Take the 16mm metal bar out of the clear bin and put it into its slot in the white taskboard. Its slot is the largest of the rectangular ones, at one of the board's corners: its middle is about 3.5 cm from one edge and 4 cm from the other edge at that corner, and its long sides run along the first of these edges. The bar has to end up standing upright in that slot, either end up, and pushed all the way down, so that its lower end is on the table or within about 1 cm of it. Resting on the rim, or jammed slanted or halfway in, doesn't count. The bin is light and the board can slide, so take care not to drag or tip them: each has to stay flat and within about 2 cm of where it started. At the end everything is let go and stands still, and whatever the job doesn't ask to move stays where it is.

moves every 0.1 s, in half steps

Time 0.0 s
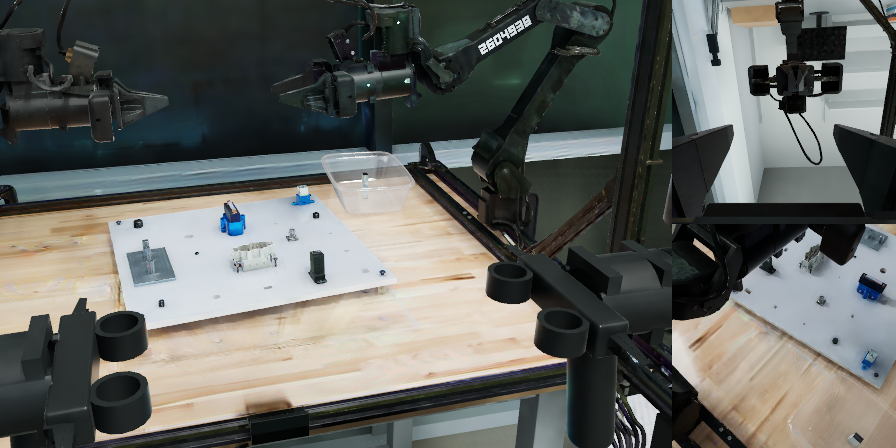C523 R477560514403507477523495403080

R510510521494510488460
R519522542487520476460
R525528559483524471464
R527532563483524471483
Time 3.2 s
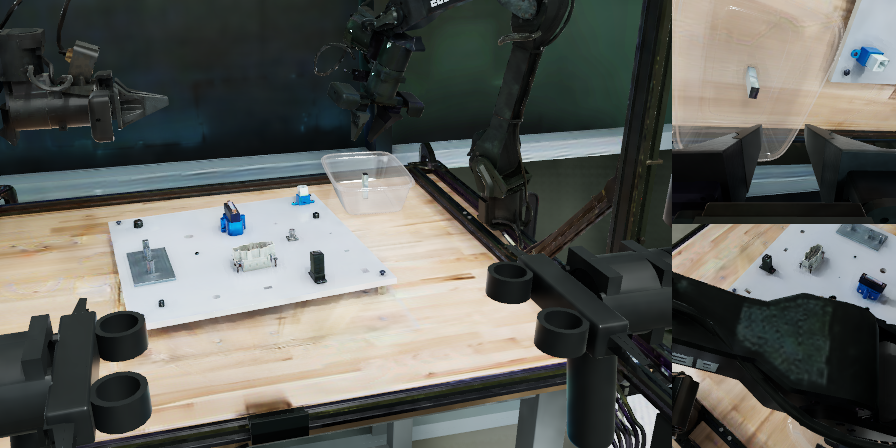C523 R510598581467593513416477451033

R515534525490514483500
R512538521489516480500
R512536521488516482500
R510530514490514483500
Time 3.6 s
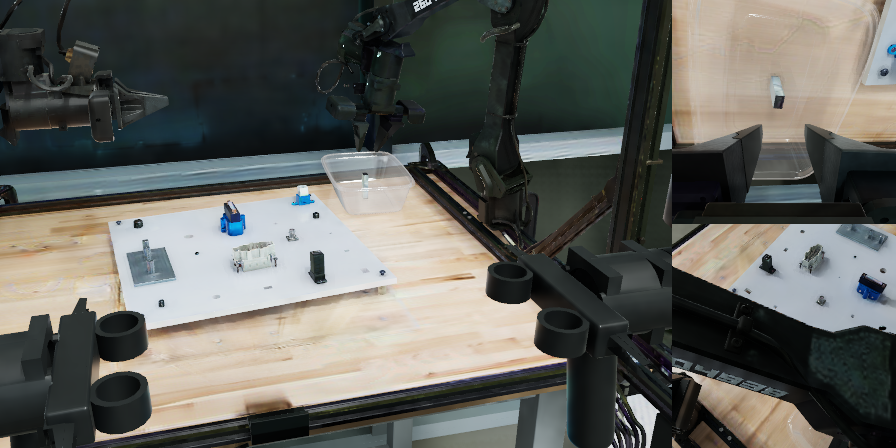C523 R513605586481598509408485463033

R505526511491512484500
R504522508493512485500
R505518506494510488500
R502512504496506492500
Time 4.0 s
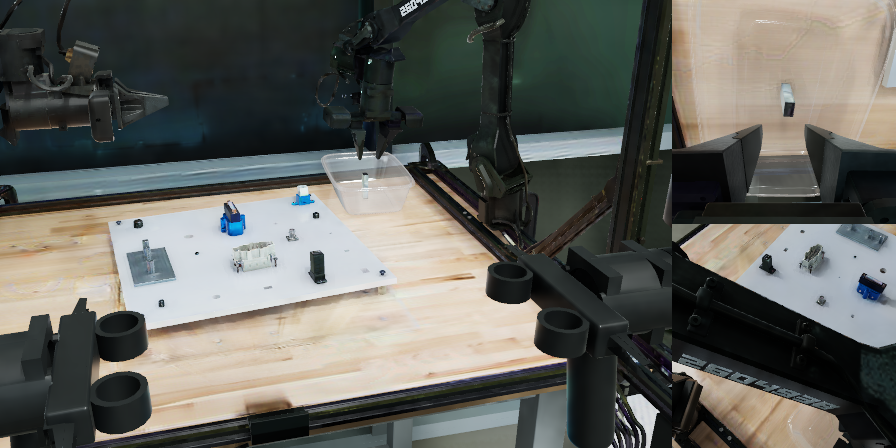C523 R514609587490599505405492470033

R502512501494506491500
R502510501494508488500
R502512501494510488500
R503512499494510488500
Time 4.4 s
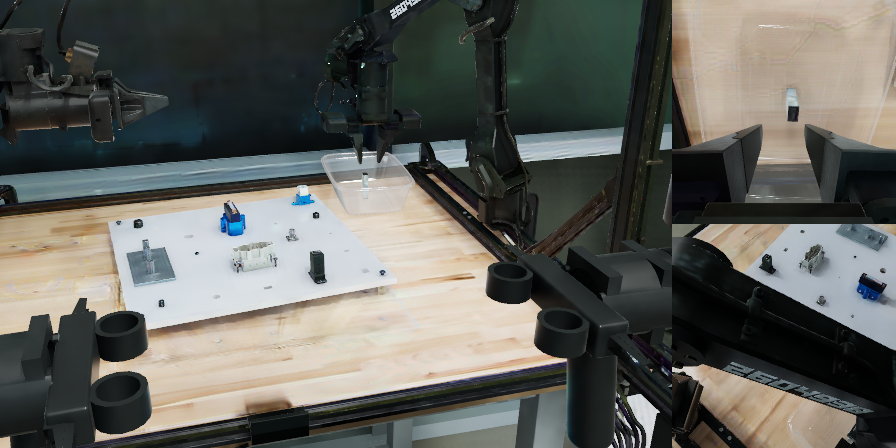C523 R514611587498600501403498476033

R503512499494510488500
R502508501496506492500
R500504500
hold
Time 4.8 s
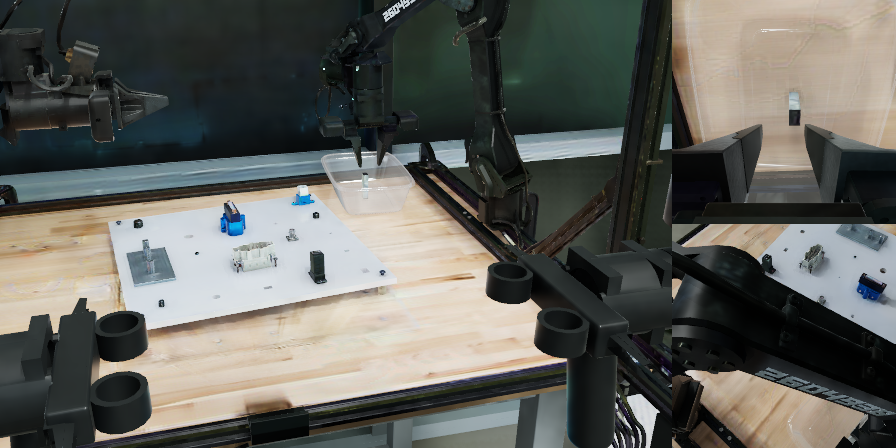C523 R515613587502600499402502480033

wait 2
R492506497
R486510493
R489520495
R496524499
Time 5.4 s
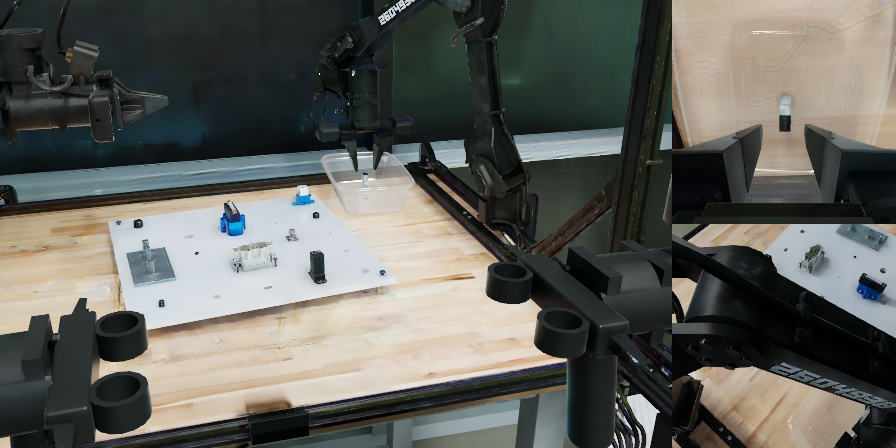C523 R513615586502600499402502479033

R500518500
R501514498
R501514498
R501516498
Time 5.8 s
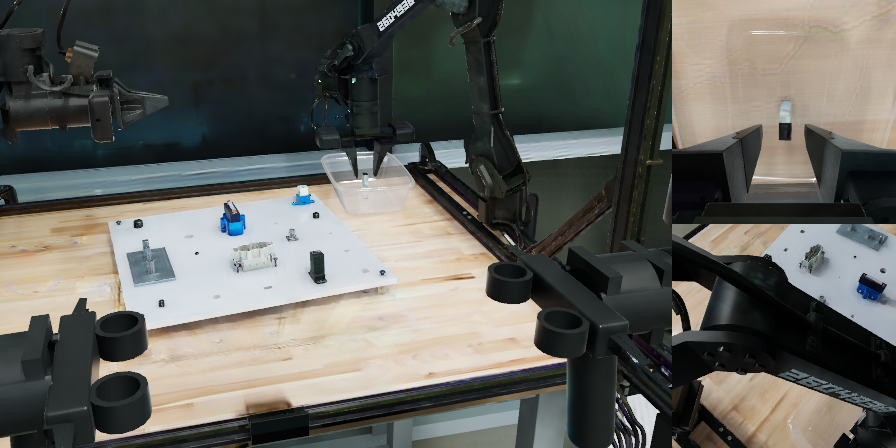C523 R513618586502600499402502479033

R500514500
R500510500
R503510499
R501510498
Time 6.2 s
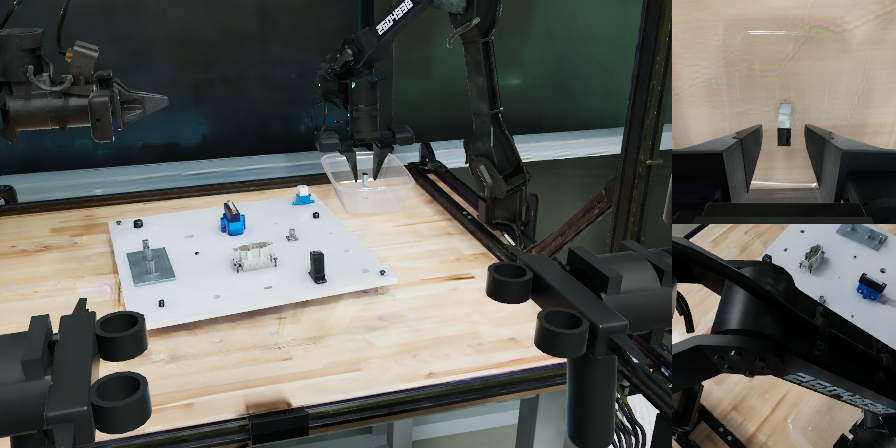C523 R513620586502600499402502479033

R501508498
R501504498500500500467
R500502500500500500467
R500502500500500500480
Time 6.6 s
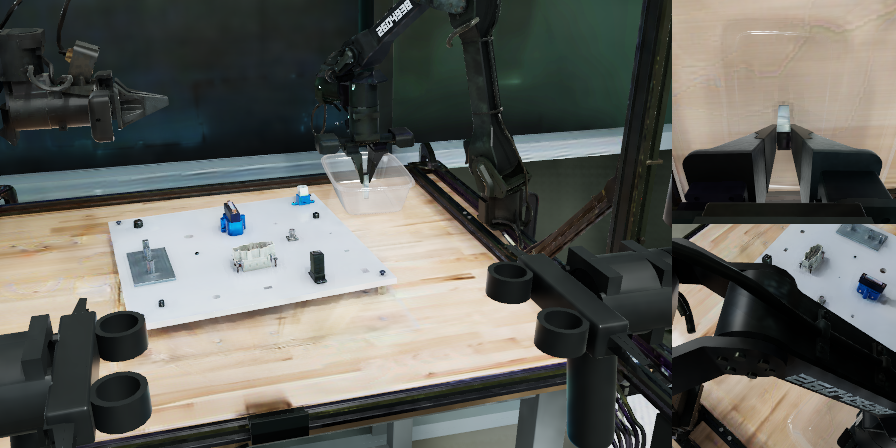C523 R513621586502600499402502479010

R503500499500500500491
R503500499500500500491
R500500500500500500491
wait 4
R501478498
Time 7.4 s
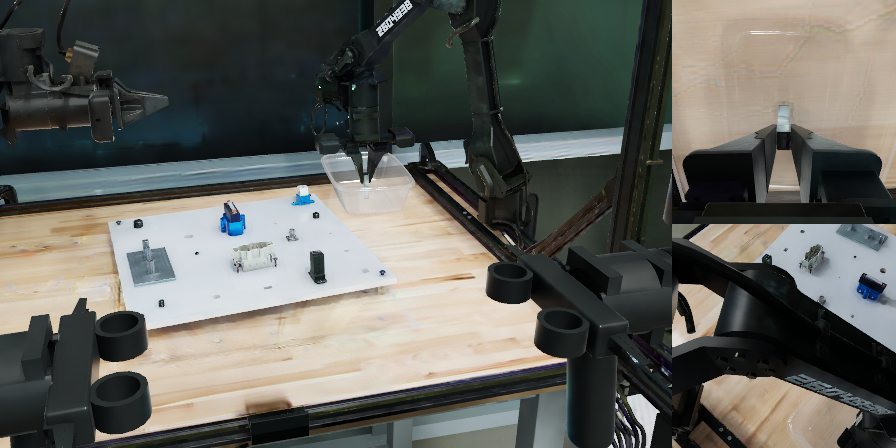C523 R513621586502600499402502479010

R501456498
R497430493
R499416487
R498418457498498503491
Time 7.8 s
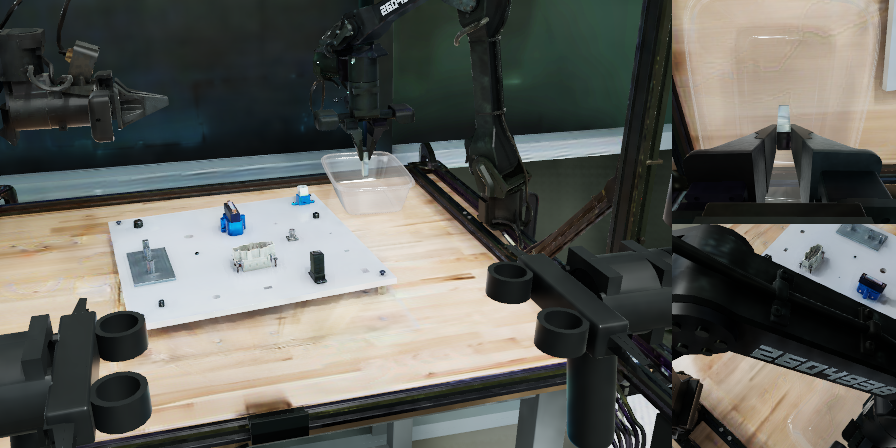C523 R512609585502600499402502479010

R500428430495498504491
R499452421495496504491
R498472426495498504491
R499484431495498504491
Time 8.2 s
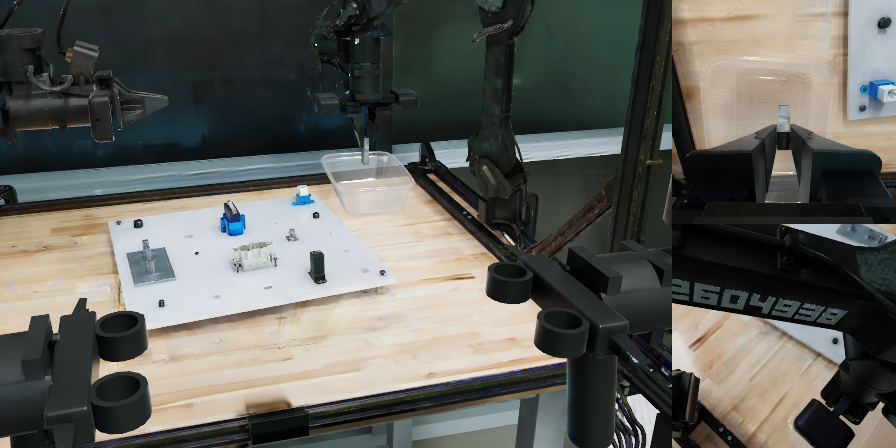C523 R512598570499600497403499477010

R500488430495498504491
R498492426495498504491
R498496428495498504491
R498496428495498504491
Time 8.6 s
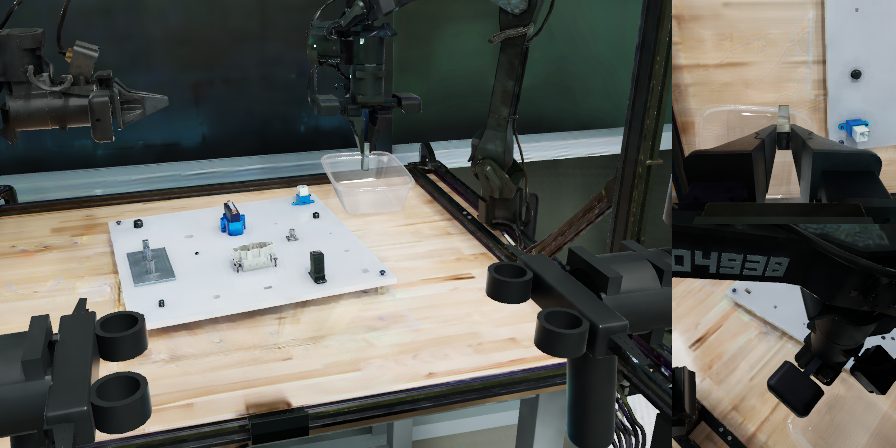C523 R512596555497600494403496476010

R500500427495496504491
R498500428495496504491
R498502428495498504491
R500502427495498504491
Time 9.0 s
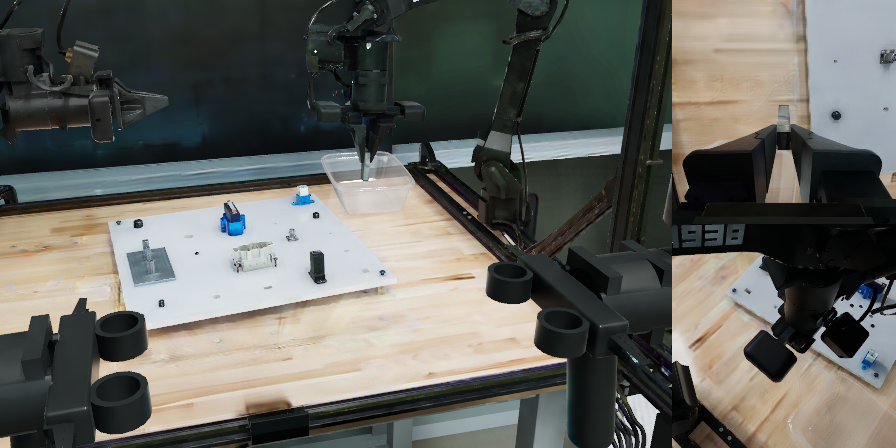C523 R511596541495599491404492474010

R500504430495498504491
R498506428495498504491
R498508428495498504491
R498508428496498502491
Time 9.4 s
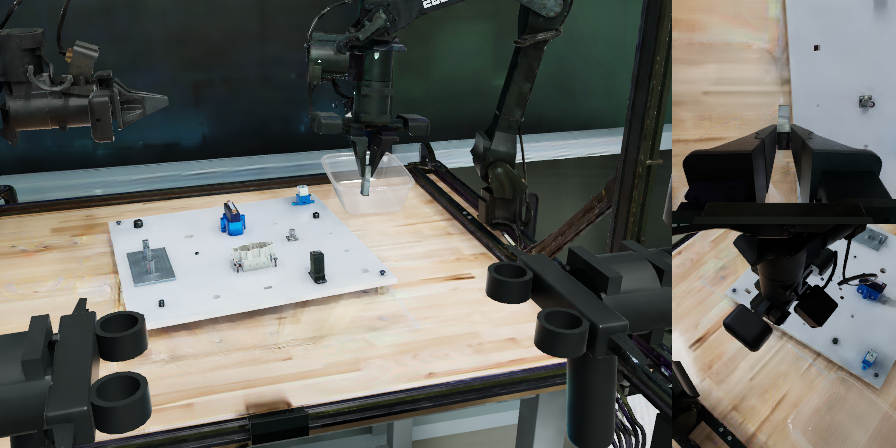C523 R511598527492599488405489472010

R500508430494498501491
R498510428495498504491
R500512430495498504491
R500514430495498504491
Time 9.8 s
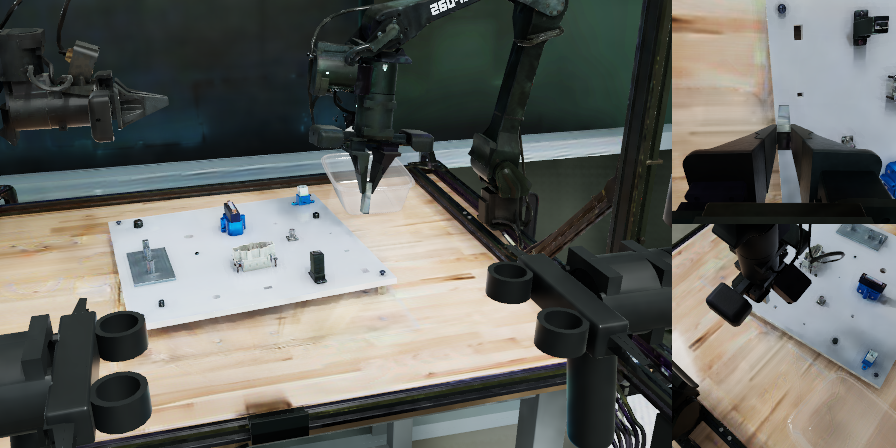C523 R511600512490598485405486471010

R499518431496498502491
R497518437496498502491
R498510460
R499514470496498502491
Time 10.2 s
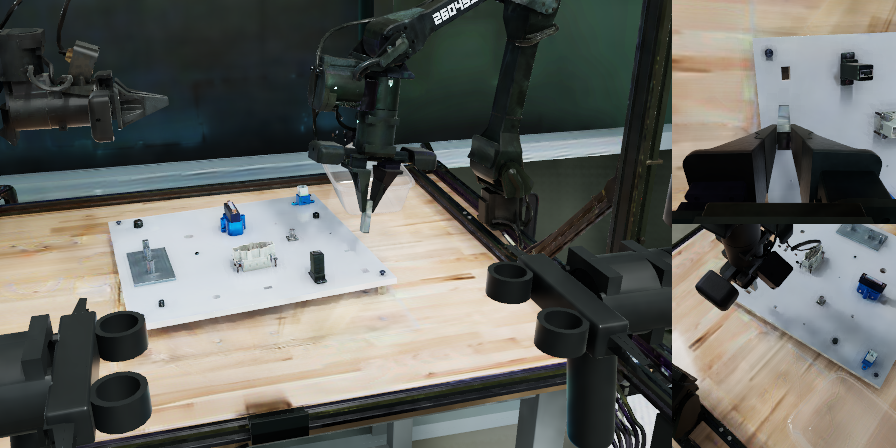C523 R510603502488598483406484470010

R499516470
R500518471498498503491
R499512477
R500510483497500501491
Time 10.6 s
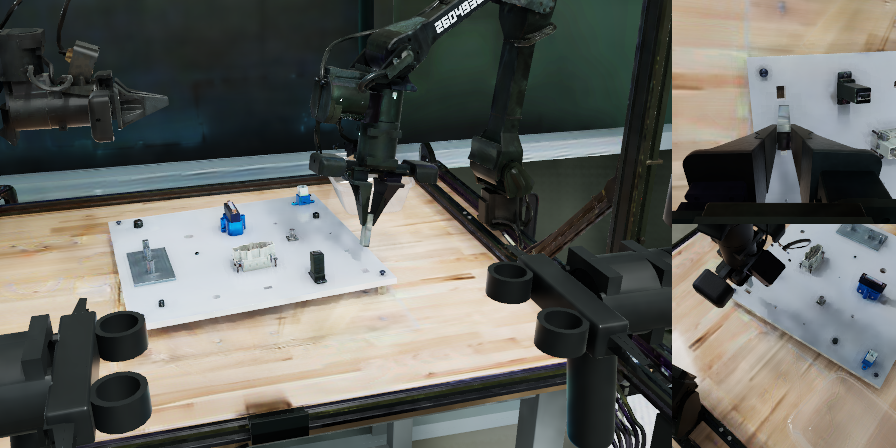C523 R510606497487597481407482469010

R500506490
R500508493497498501491
R499510494
R501512496499498502491
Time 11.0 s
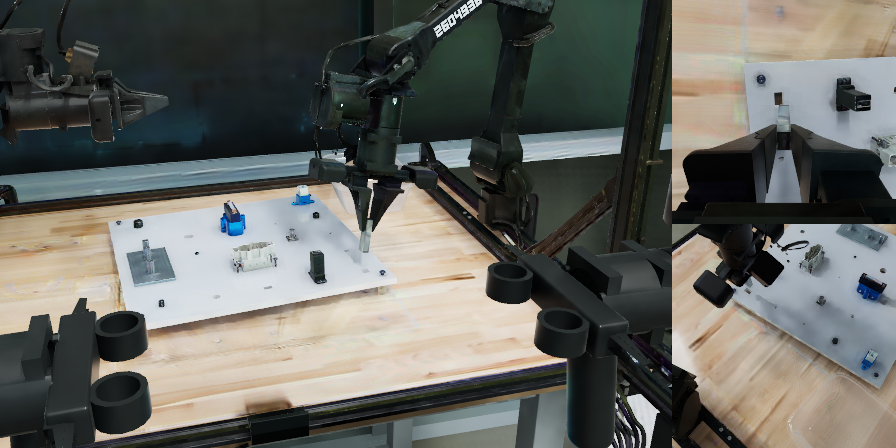C523 R510608496486597480407481469010

R501510496498498503491
R501512496
R499508494497500501491
R501504496
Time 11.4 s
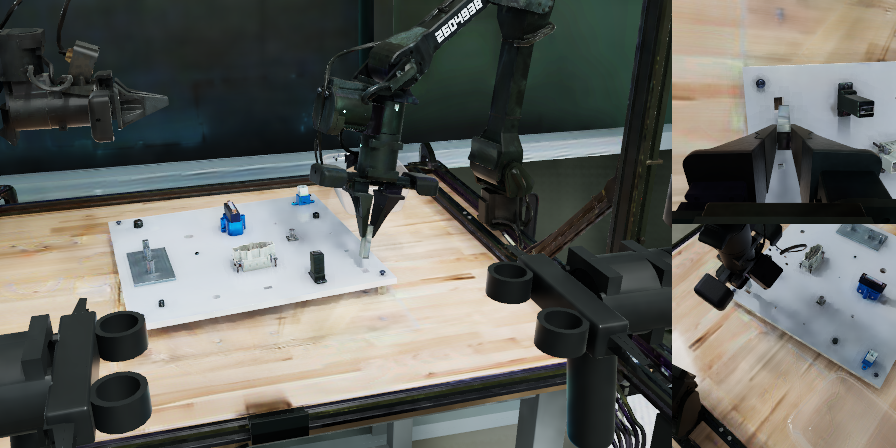C523 R510609495485597479407479469010

hold
hold
hold
R502510497498500503491
R503522492494500505491
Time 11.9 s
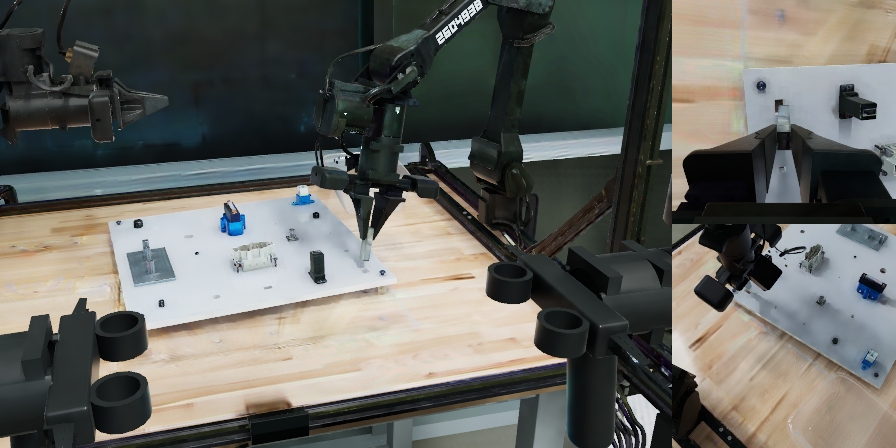C523 R510610495485596478407479469010

R503524495495500504491
R499520497
R501512498
R500508500
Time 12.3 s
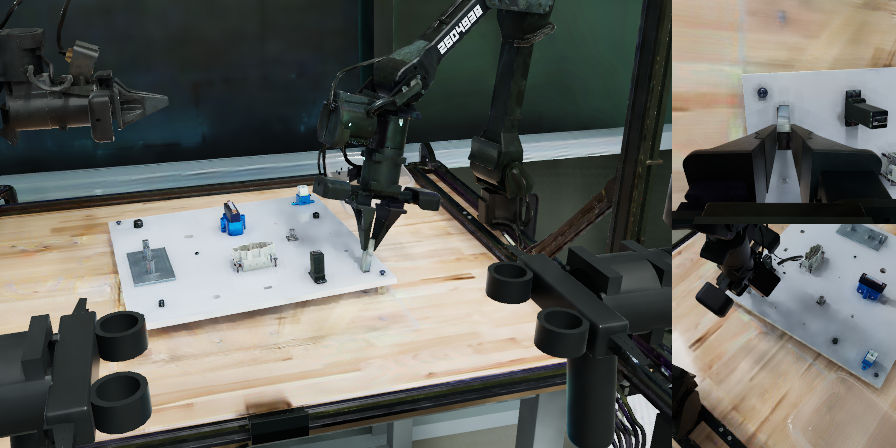C523 R511614494483596476408476469010

hold
hold
R504502505
R503502509
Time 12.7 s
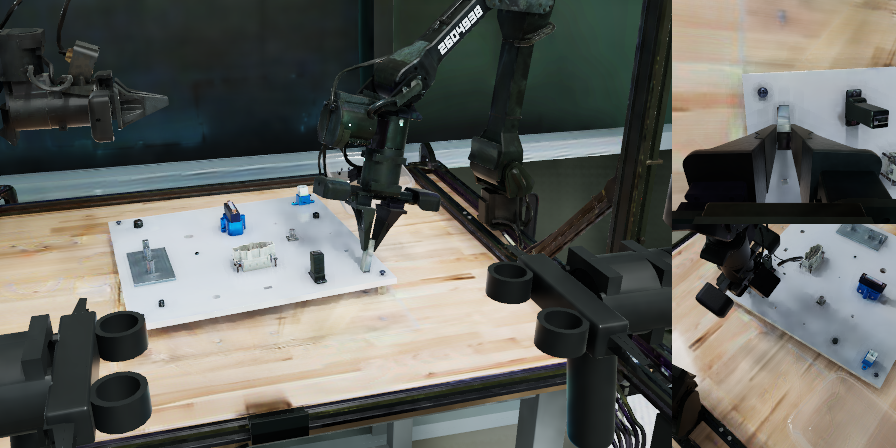C523 R511615494483595476408476470010

R505502511
R503500509
R503502507
hold
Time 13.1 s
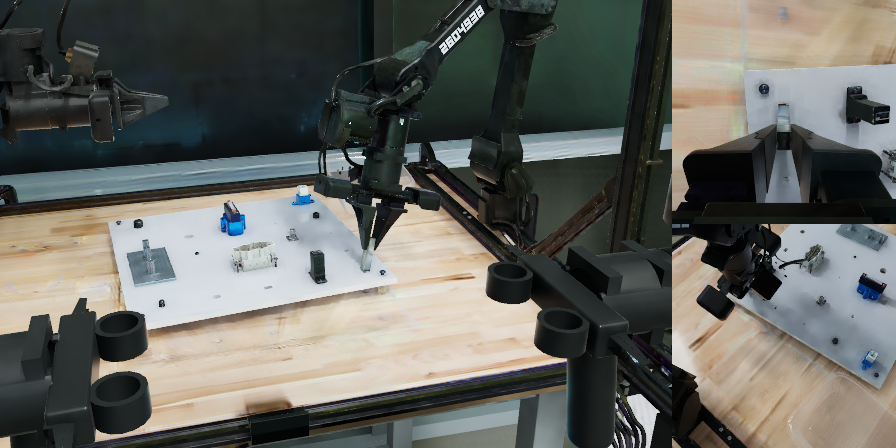C523 R511615495483595474408475470010

R499504497517500490491
R497506493528500480491
R496504495522500486491
R498504499517500490491
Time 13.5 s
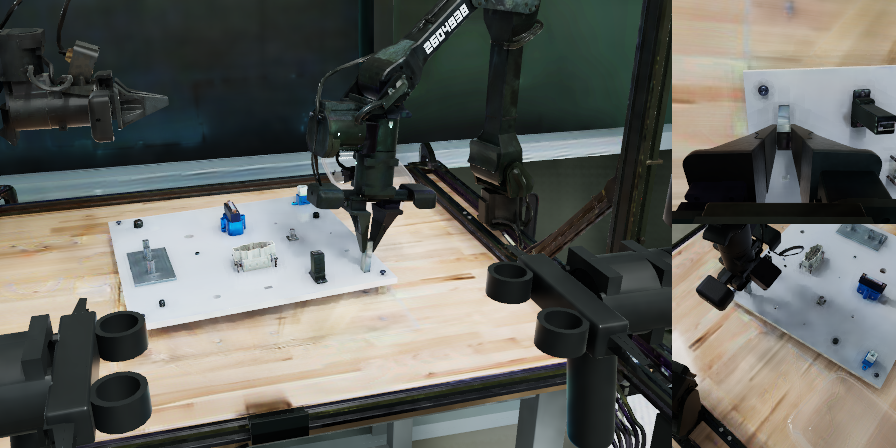C523 R510615494491599487406488467010

R498506496518500488491
R495504494522500486491
R496502495517500490491
R498502496508500496491
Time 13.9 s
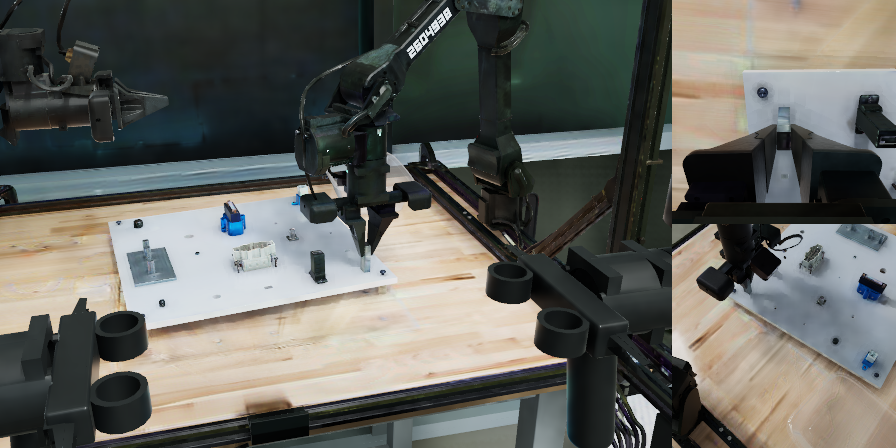C523 R510616493499600500406499466010

R498504496
R499504497
R498500499
hold
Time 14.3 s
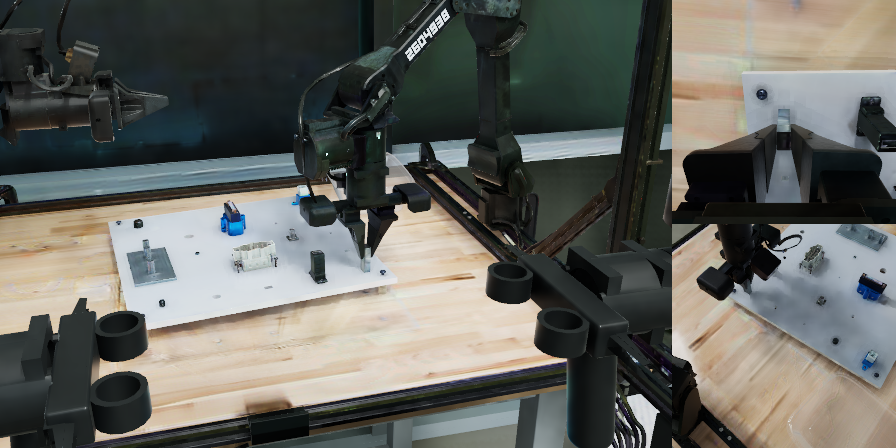C523 R510617493500600500406500466010

hold
R498506499
R498512499
R501512498
R501510498
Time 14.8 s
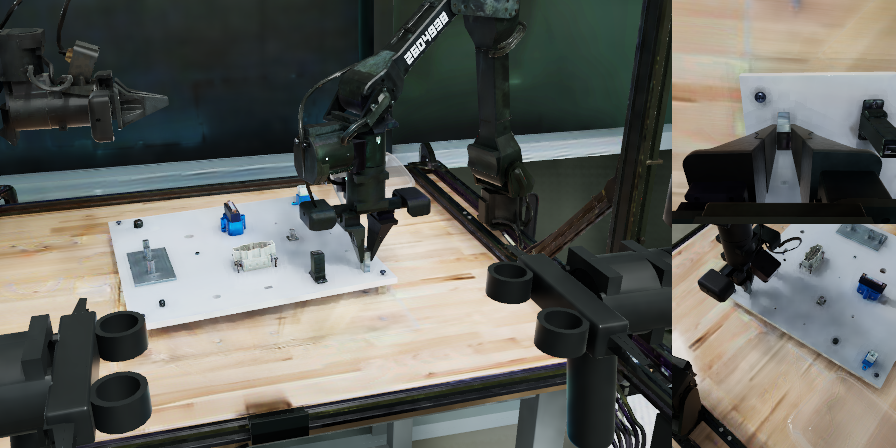C523 R509619493499600500406500466010

R500510500
R502512501
R500510500
R500512500
